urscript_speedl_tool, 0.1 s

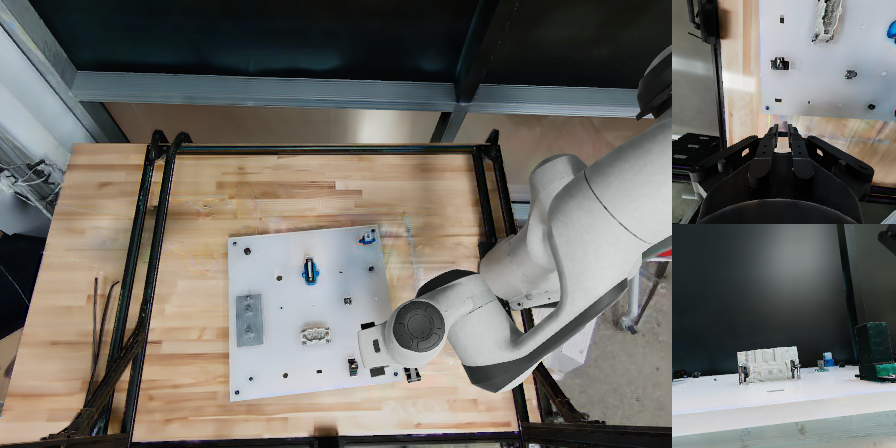R 174 911 118, 12 99 3, -18 -1 98, 16. Camera 1041, 3 91 40, 100 -4 0

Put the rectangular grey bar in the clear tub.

speedl(in_tool([-0.207, 0.046, 0.103, -0.19, -0.97, -0.40]), a=5)
rq_move(255)
